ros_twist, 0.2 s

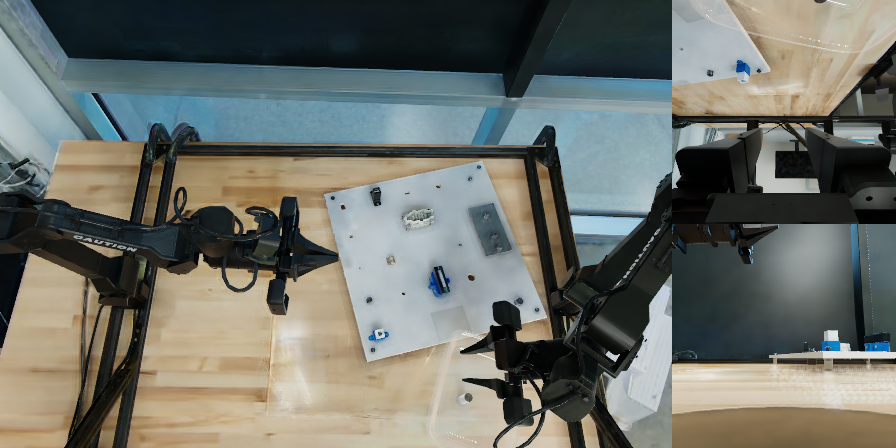R 262 164 184, 78 -1 -63, 1 100 0, 40. Camera 486 304 1043, 0 -42 -91, -100 -2 1

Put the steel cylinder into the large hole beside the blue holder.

twist: {linear: {x: -0.048, y: 0.076, z: -0.118}, angular: {x: -0.04, y: 0.41, z: 0.01}}
gripper: {position: 0.040}
